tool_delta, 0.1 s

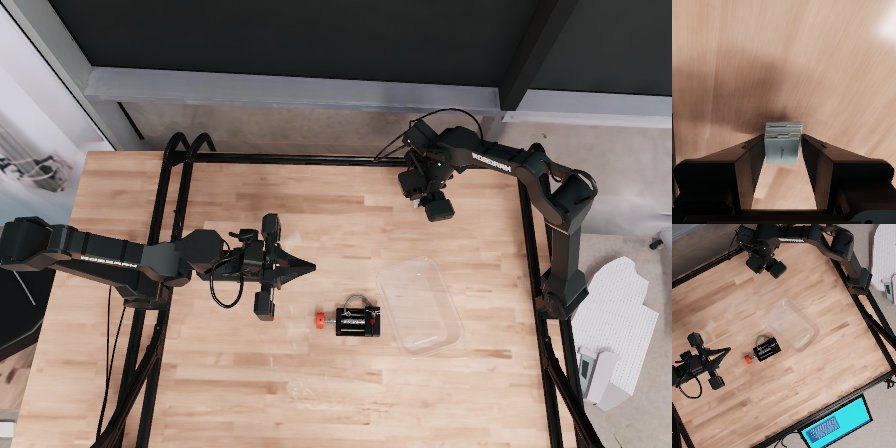R 214 1098 529, -19 98 -6, 27 0 -96, 30. Camera 1124, 1 92 39, 100 -1 0

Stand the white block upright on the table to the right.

R502497504501500500470
